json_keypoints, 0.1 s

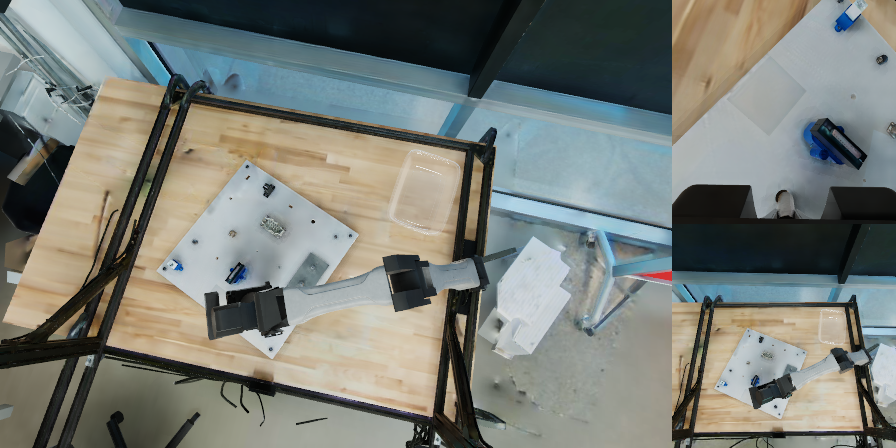R 504 156 67, 49 -13 -86, 27 -92 29, 13. Camera 313 166 945, 5 -24 -97, -98 -21 0
{"arm": {"points": [444.5, 171.9, 170.6, 499.1, 171.5, 62.5, 508.1, 141.2, 72.2]}}

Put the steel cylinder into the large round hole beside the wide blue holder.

{"arm": {"points": [444.1, 171.8, 168.8, 500.2, 165.7, 62.5, 505.7, 147.4, 68.3]}}
